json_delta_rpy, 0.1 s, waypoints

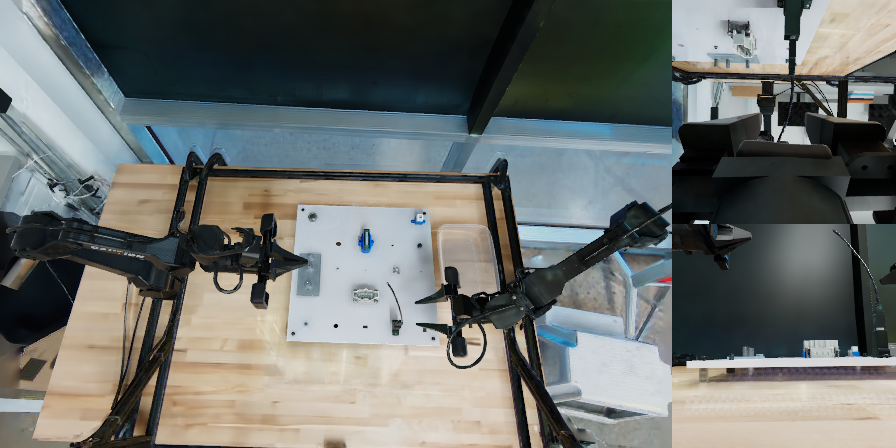R 283 68 162, 93 -1 -38, 0 100 -2, 43. Camera 476 244 1018, 0 -42 -91, -100 -2 1

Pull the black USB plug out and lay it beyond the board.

{"arm": {"position": {"x": -0.7, "y": 4.0, "z": -34.7}, "rotation": {"roll": 0.1, "pitch": -0.9, "yaw": -0.1}, "grip": 0.52}}
